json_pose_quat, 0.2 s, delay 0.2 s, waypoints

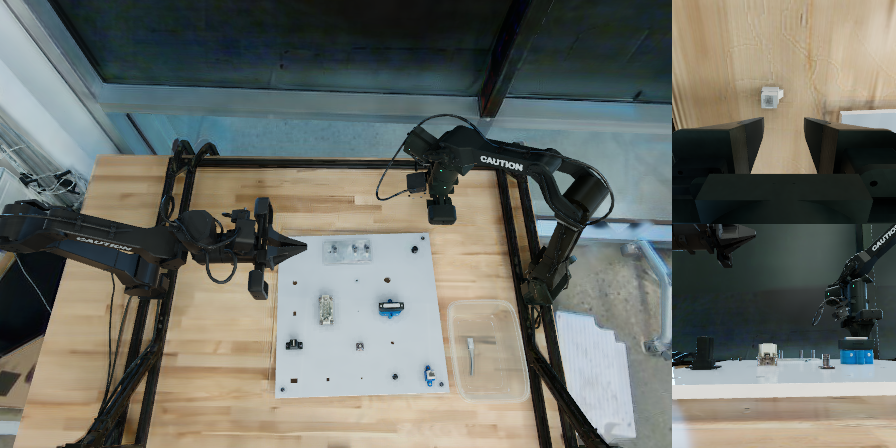R 235 -217 77, -1 1 -100, -1 100 1, 35. Camera 474 303 1049, 1 -42 -91, -100 -2 0
{"arm": {"position": [0.235, -0.217, 0.077], "rotation": [0.005, 0.003, -1.000, -0.003], "gripper": 0.035}}

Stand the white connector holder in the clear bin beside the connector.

{"arm": {"position": [0.236, -0.223, 0.074], "rotation": [0.003, 0.005, -1.000, -0.001], "gripper": 0.036}}
